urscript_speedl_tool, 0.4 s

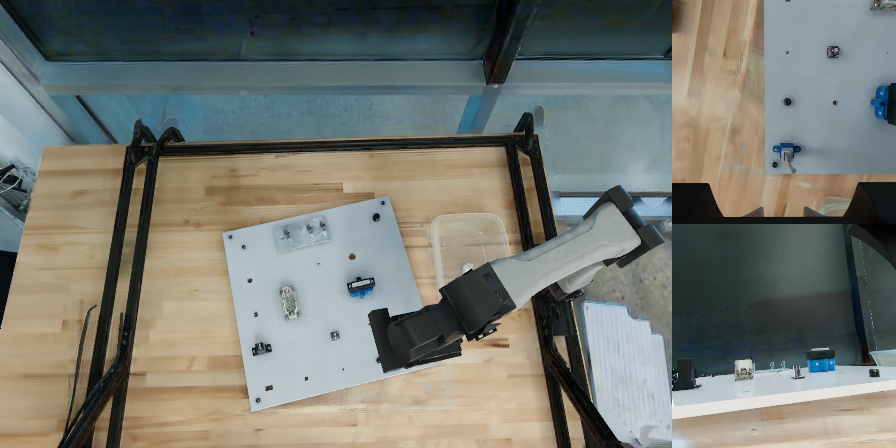R 161 896 157, -22 97 -6, -24 0 97, 34. Camera 1062, -1 92 39, 100 1 0

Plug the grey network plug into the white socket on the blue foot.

speedl(in_tool([0.000, 0.001, -0.001, 0.00, 0.00, 0.00]), a=5)
rq_move(139)
